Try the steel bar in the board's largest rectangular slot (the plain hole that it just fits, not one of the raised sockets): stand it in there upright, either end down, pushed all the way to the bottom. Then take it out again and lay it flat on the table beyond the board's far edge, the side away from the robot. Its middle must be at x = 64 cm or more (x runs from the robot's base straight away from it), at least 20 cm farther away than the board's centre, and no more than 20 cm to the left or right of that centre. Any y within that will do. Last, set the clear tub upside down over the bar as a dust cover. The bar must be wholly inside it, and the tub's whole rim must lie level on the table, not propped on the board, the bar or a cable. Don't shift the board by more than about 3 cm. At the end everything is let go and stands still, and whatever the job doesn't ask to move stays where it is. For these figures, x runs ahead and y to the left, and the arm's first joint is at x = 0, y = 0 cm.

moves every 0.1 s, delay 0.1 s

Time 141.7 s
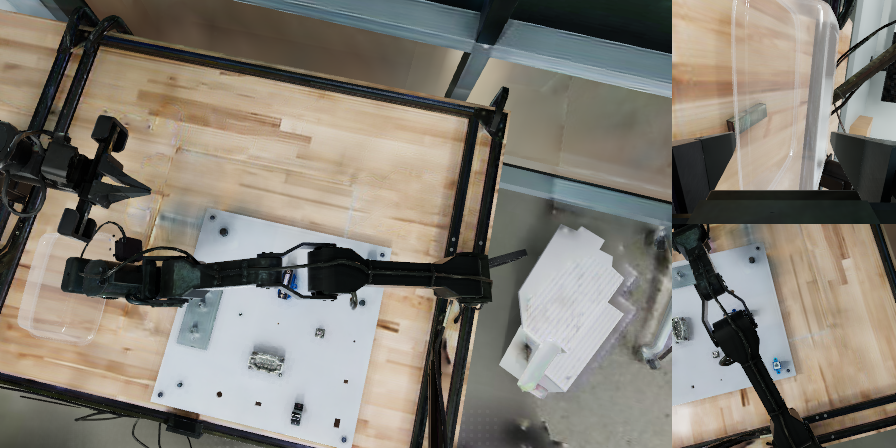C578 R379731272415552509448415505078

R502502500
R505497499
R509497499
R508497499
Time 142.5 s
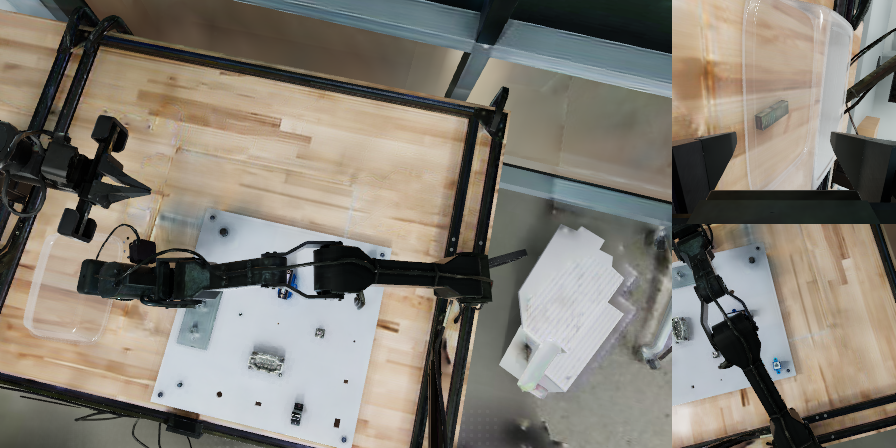C578 R385734272416554509447416505079

R505496499
R505495499
R503496500
R501496501
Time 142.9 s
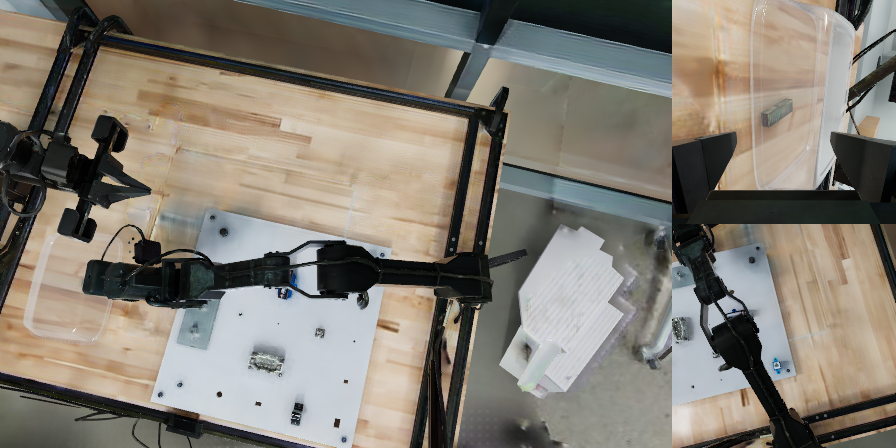C578 R387734272416554509447416505079

R500496501
R499495501
R499496500
R499496500
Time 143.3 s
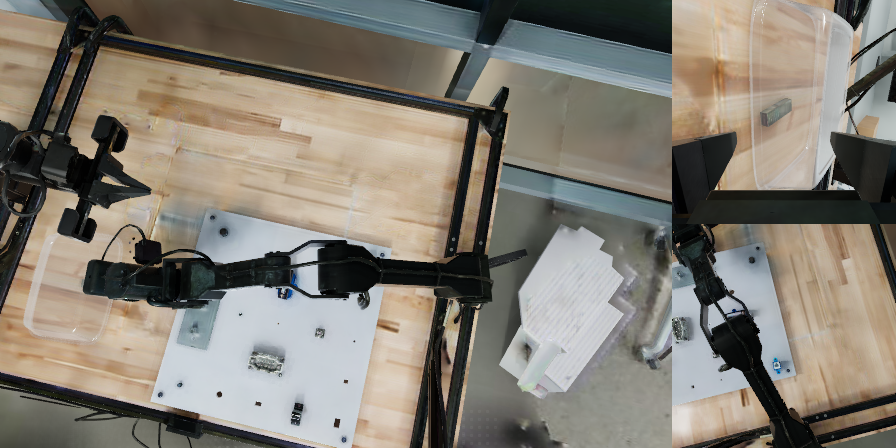C578 R387733272416553509447415505079

R499497499
R500499500
hold
hold
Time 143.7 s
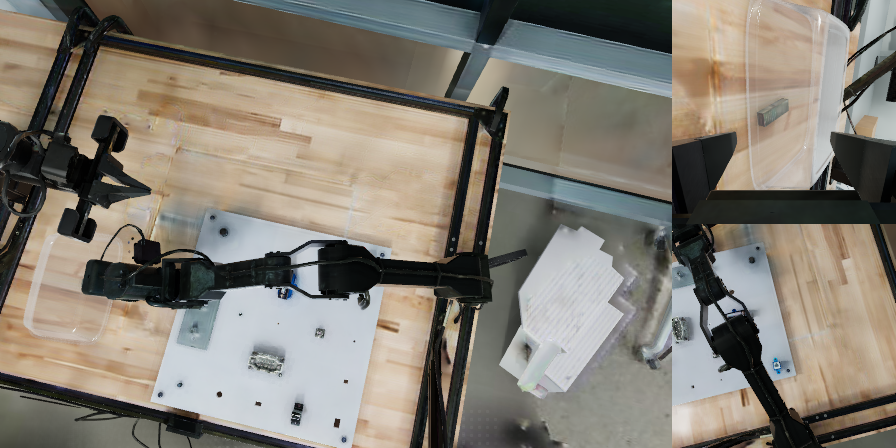C578 R387732272416553509447415505079

hold
R497489500
R494478502
R499467500
R507463498500499502500
R515462497500499504500
